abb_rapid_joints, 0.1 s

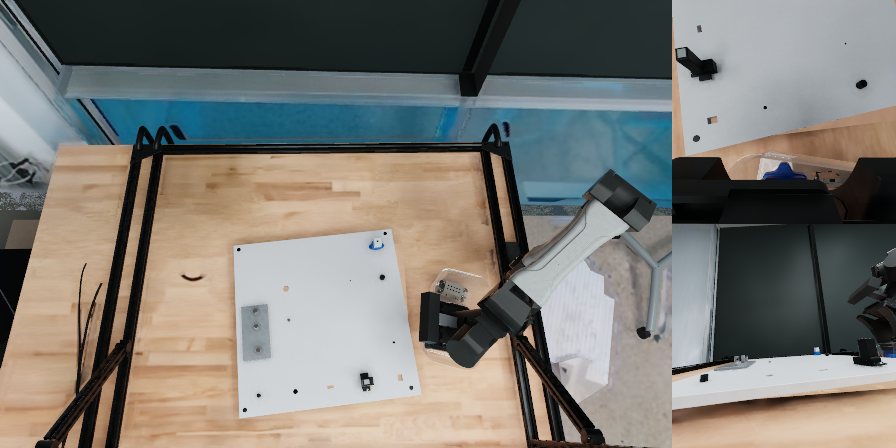R joints 42 74 41 -38 23 44, 201 128 53, 49 -10 -87, -12 -99 4, 45. Camera 446 308 1057, -2 -40 -92, -100 1 1
MoveAbsJ [41.9,73.8,41.4,-38.4,23.4,44.4], vmax, fine, tool0;
g_MoveTo 45.4;

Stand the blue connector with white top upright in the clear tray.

MoveAbsJ [42.0,74.8,40.6,-34.8,24.5,44.7], vmax, fine, tool0;
g_MoveTo 34.6;
